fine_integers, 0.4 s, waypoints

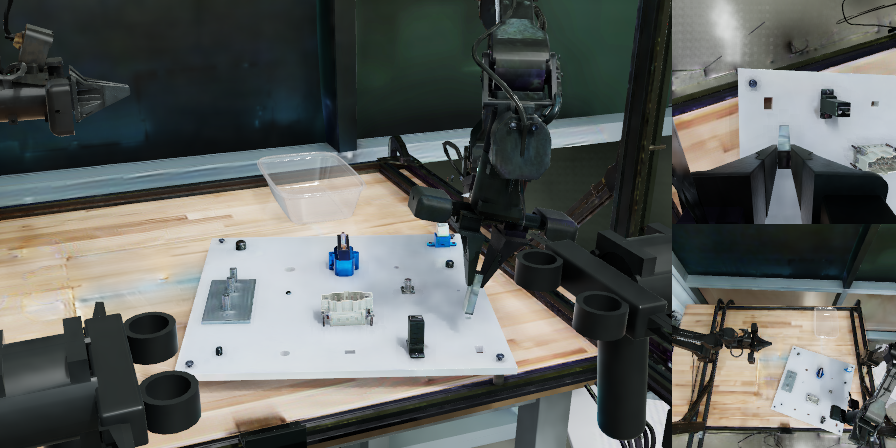R 192 314 108, 23 5 -97, 94 -27 21, 10. Camera 629 1070 532, -31 -87 -38, -94 33 -1
19249,31358,10836,24053,18264,3268,994

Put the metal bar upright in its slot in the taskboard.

19228,32986,10174,24138,18169,3341,0
